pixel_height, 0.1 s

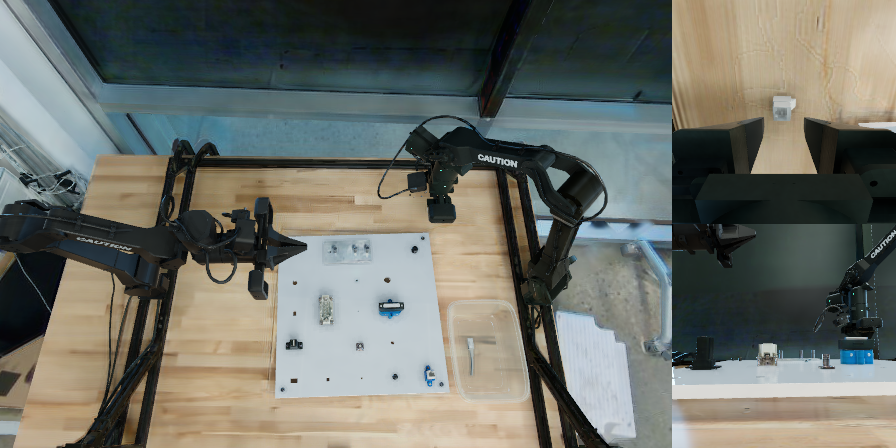R 253 992 529, 1 100 -1, -1 0 -100, 35. Camera 1049, 0 91 42, 100 0 0

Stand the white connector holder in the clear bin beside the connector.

R434203045500501500501
